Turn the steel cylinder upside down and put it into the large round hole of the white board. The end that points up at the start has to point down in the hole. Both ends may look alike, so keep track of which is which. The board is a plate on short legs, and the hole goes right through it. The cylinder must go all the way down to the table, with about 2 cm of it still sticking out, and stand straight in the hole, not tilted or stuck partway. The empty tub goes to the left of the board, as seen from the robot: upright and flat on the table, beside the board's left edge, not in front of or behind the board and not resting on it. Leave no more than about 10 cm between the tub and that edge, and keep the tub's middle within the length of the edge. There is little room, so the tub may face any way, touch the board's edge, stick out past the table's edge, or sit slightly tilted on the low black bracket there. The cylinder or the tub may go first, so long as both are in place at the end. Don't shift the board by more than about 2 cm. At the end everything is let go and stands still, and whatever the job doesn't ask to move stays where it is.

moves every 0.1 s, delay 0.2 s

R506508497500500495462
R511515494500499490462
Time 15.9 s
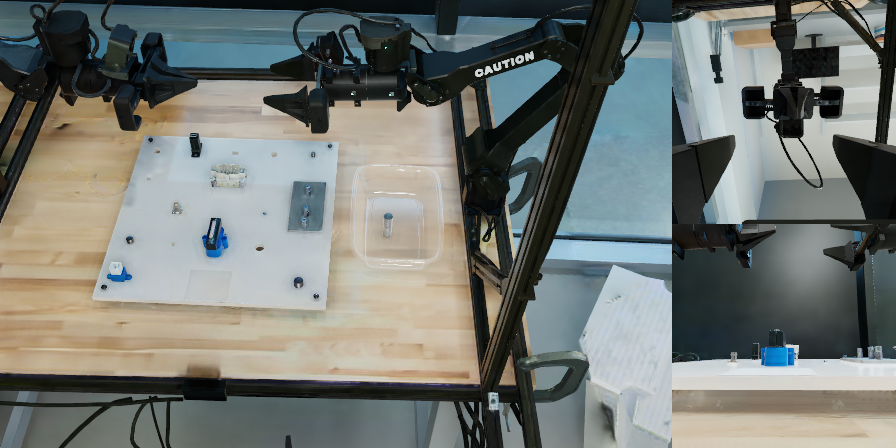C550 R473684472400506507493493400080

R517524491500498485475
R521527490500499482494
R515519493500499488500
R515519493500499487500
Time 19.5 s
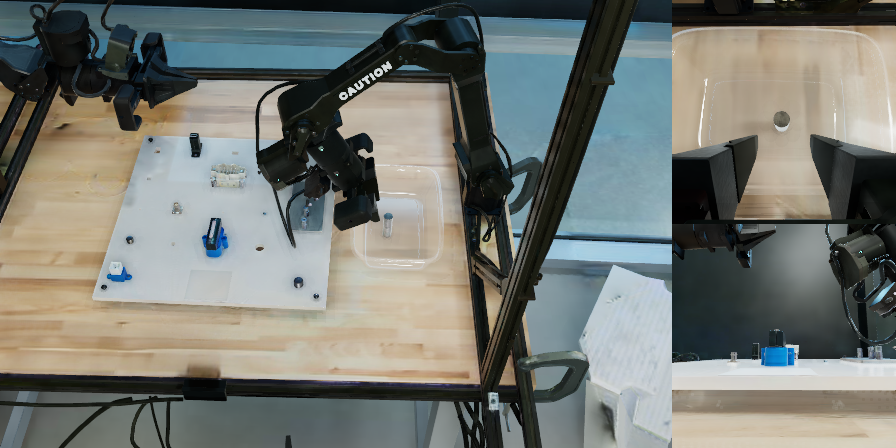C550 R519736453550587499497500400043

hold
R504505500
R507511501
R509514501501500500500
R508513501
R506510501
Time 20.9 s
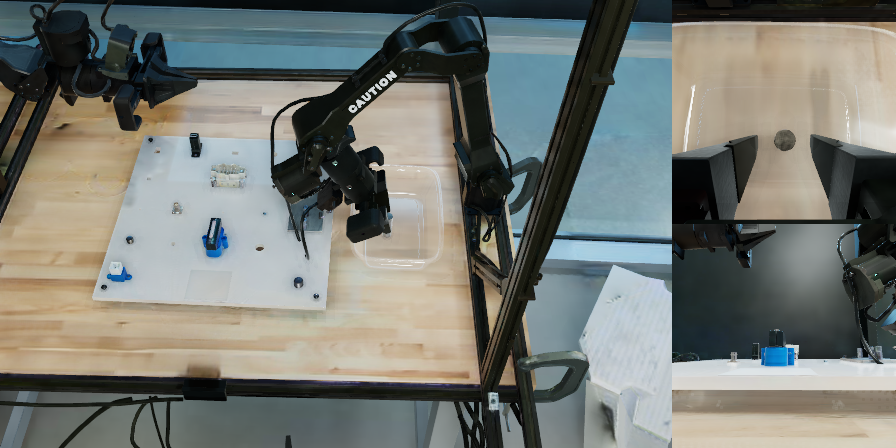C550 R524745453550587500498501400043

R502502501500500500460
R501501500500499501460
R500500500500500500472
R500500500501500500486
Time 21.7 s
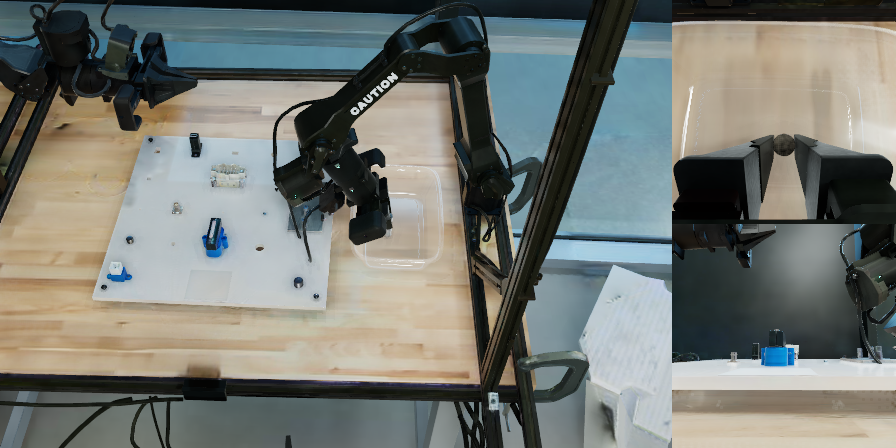C550 R525745453550587500498501400016

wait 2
R501494500
R501488500
R500478501500499503490
R500472502500497506490
R499469507500496510490
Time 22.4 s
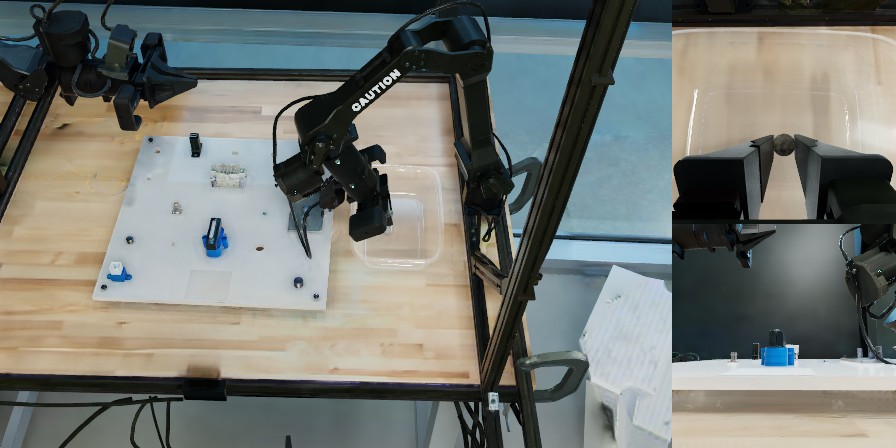C550 R525741453549587500498501400016

R498469512500495512490
R497474521500495513490
R497479527500495513490
R497487533500495513490
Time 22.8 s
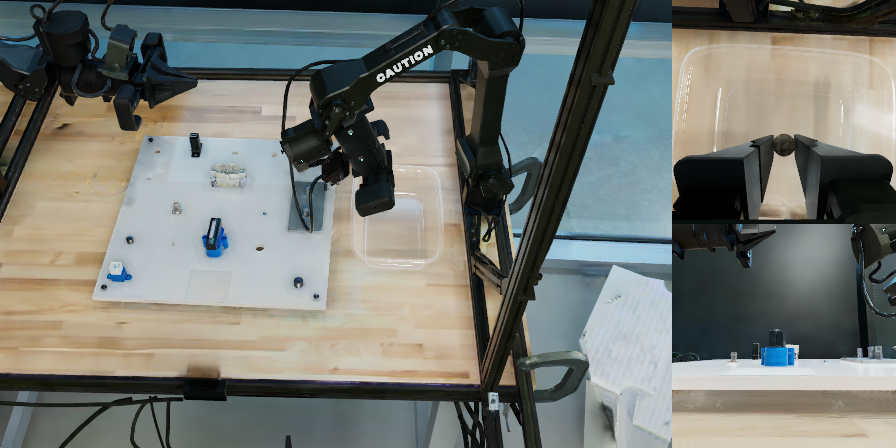C550 R524729458534594502504501400016

R497492535499494513490
R496497536499494513490
R496499536499494513490
R496500536499495513490
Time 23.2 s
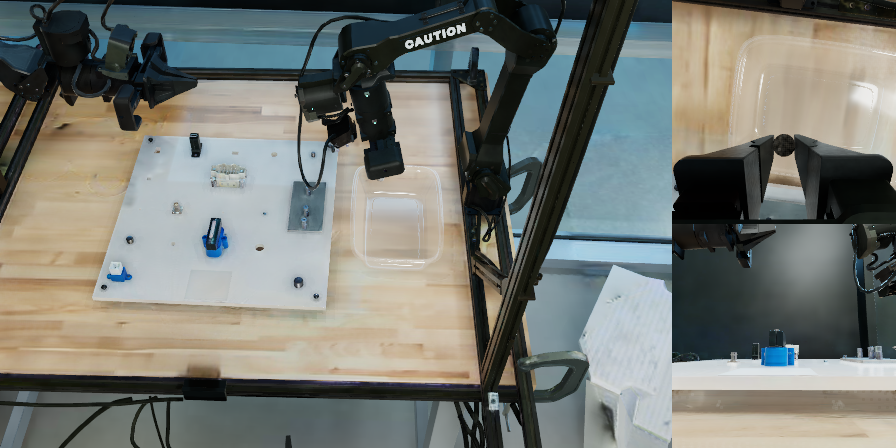C550 R523725472517599503512501401016

R496500535499495513490
R496501534498494513490
R497501534498494513490
R497500533497494512490
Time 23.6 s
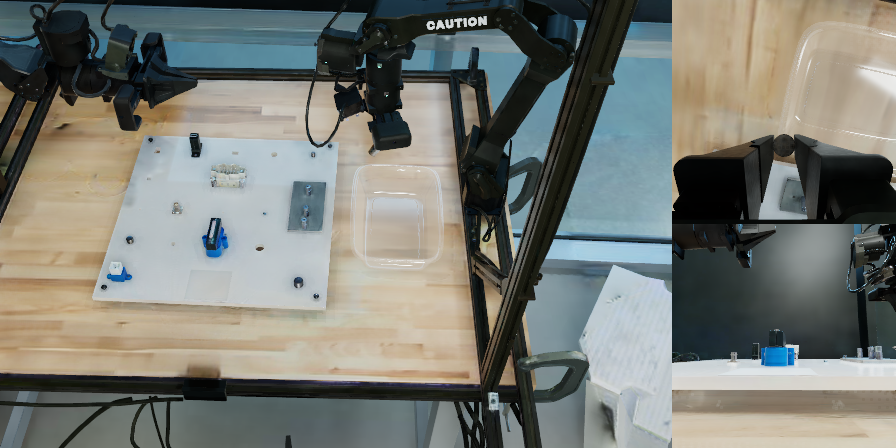C550 R521725486498600502518502402016

R496499533497495512490
R496499532497494512490
R496500531497494513490
R496499530497494513490
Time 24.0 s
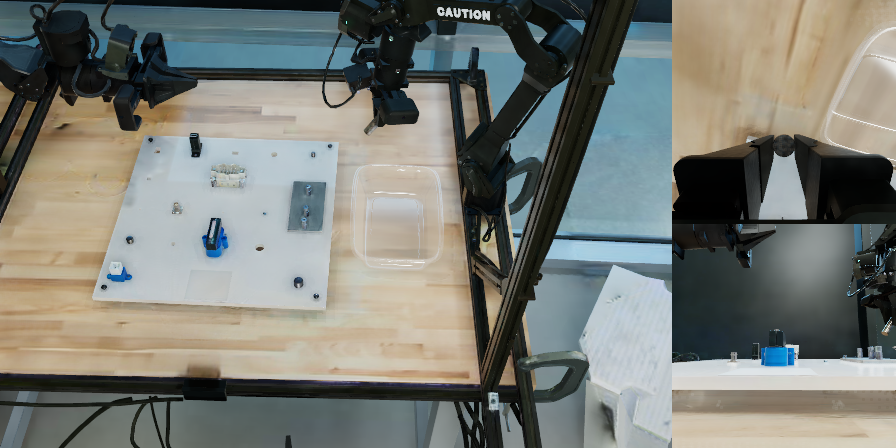C550 R520725500481598496525501403016

R496499530496495513490
R497498529496495512490
R497499528496494512490
R496499527496494512490
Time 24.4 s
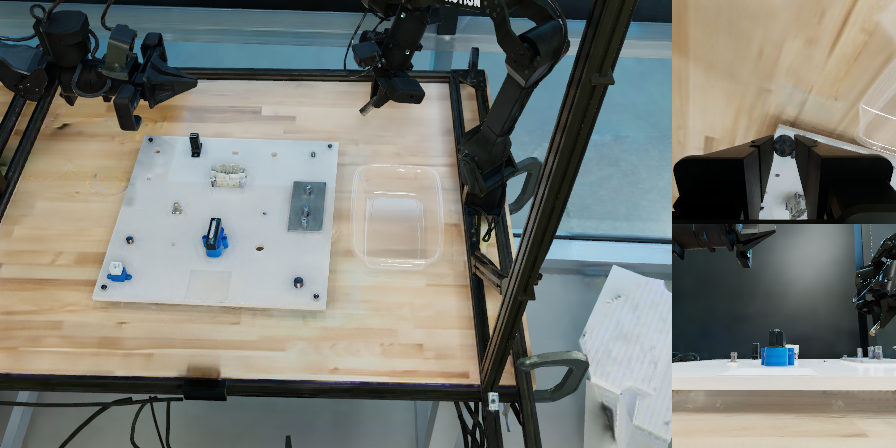C550 R519725513462592488533501405016

R497499527496495512490
R497502526495495512490
R497504524495494512490
R497507522495494512490
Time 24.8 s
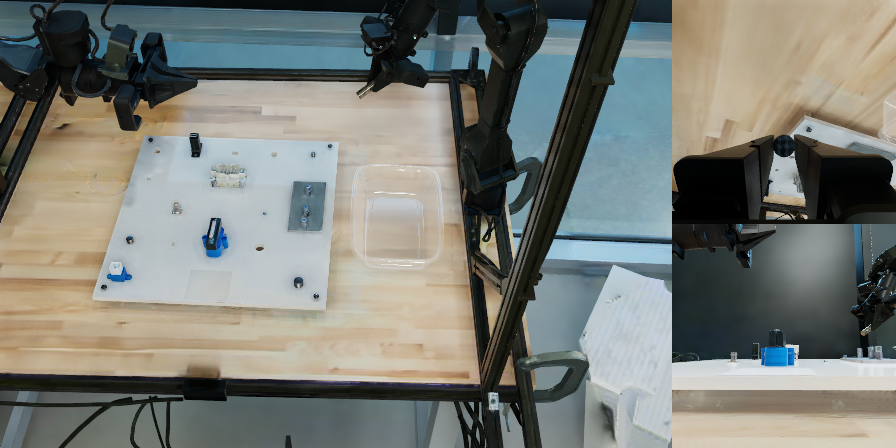C550 R518726523450584481538502408016

R497509520494494512490
R498512517495495510490
R499515514496496508490
R499517510498498504490
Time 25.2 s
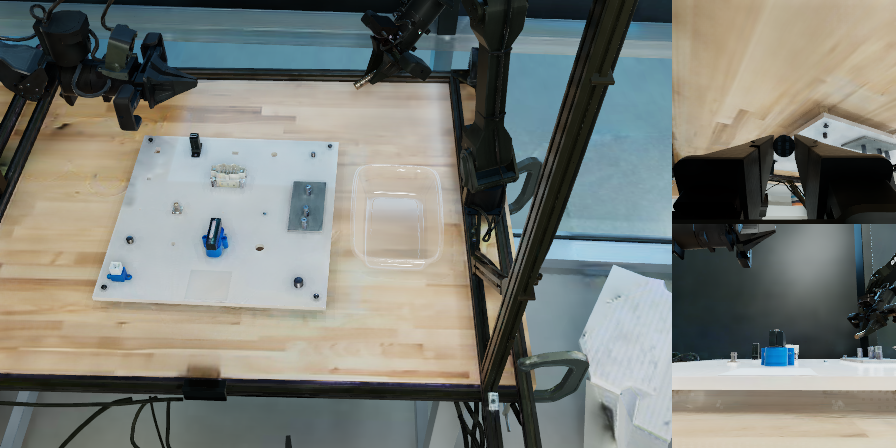C550 R517730531439573471545502411016

R499518509
R499518506
R500518504
R500517502
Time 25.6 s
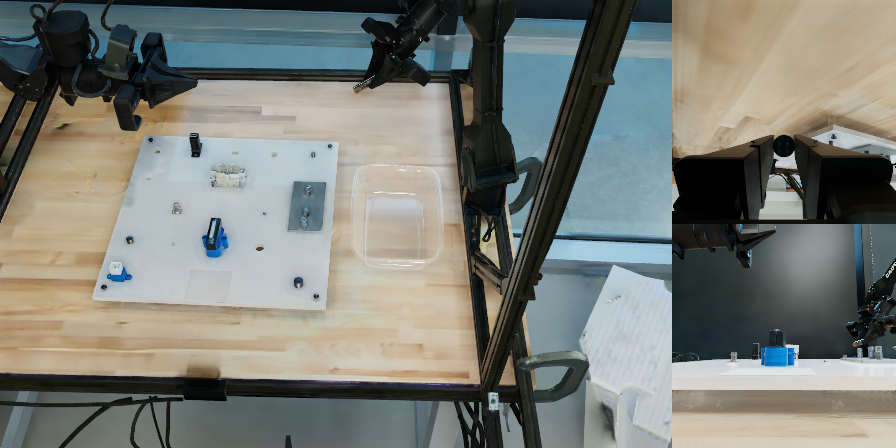C550 R516737535437571469547503412016

R500516501
R500514500
R500513500
R500508500
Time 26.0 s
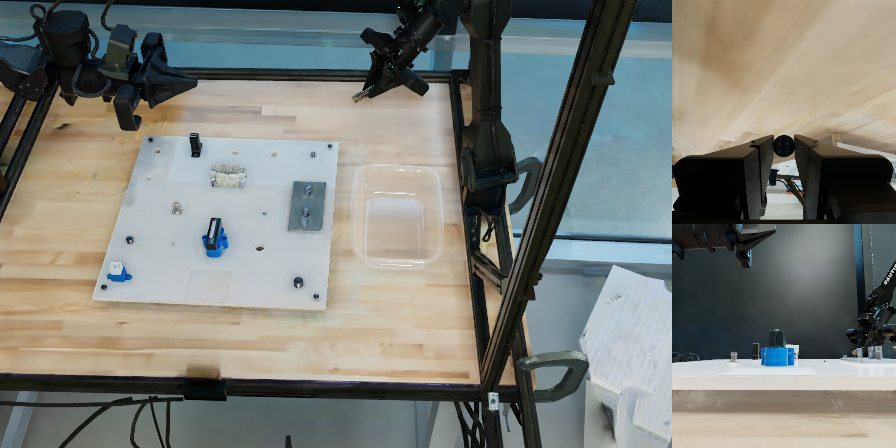C550 R516743535437571469547503412016

R500507500
R500507500
R500507500
R500506500
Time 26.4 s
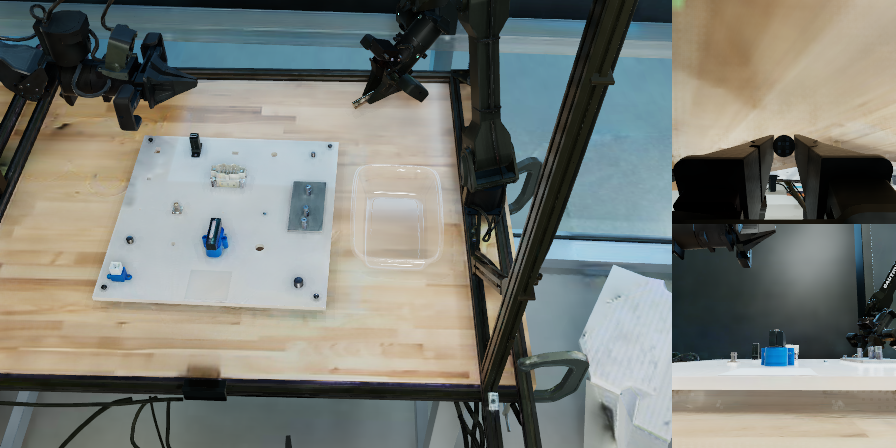C550 R516746535437571468547502412016

R500506500
R500506499
R500505500
R501505500
